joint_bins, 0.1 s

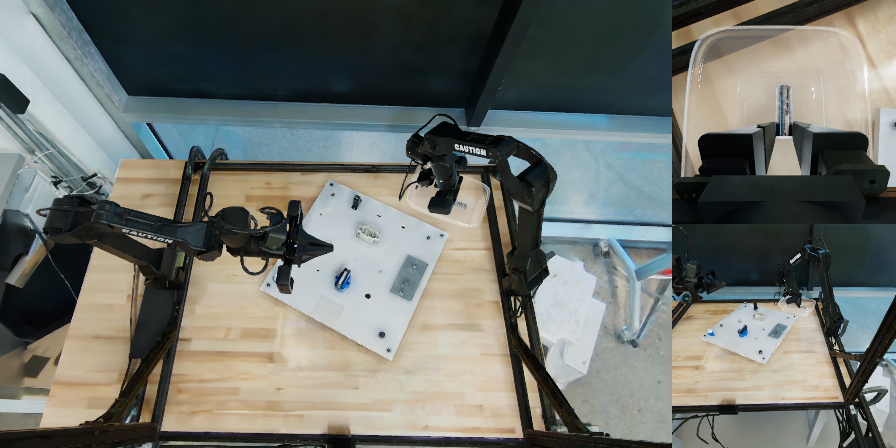R joints -51 117 80 -75 12 -27, 147 -242 46, -39 16 -91, 38 93 0, 16. Camera 472 307 1023, 1 -43 -90, -100 -2 0

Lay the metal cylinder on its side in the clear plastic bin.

128 131 126 132 128 128 0
